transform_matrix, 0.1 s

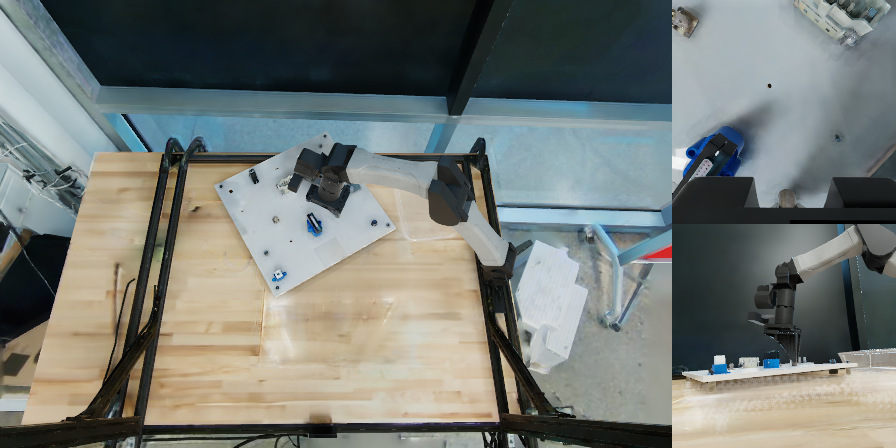R 419 -169 54, 15 -4 -99, -38 -93 -1, 13. Camera 445 306 1058, -2 -40 -92, -100 0 2
matrix: 0.915 -0.376 0.147 0.419 -0.373 -0.927 -0.045 -0.169 0.153 -0.014 -0.988 0.054; gripper: 0.013

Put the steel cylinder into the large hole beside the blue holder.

matrix: 0.913 -0.377 0.153 0.420 -0.373 -0.926 -0.056 -0.166 0.163 -0.006 -0.987 0.045; gripper: 0.000
